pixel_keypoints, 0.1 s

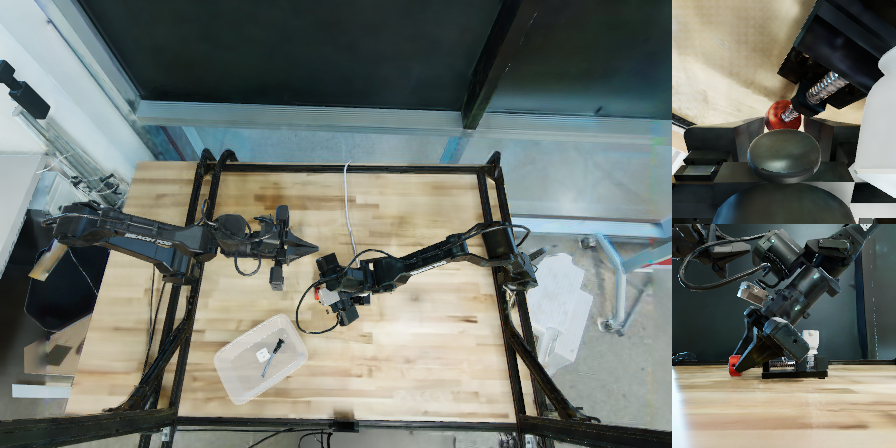R -43 191 1015, -67 29 68, 36 93 -5, 39. Camera 1030, 0 -42 -91

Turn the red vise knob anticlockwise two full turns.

R515592500482590500488616501
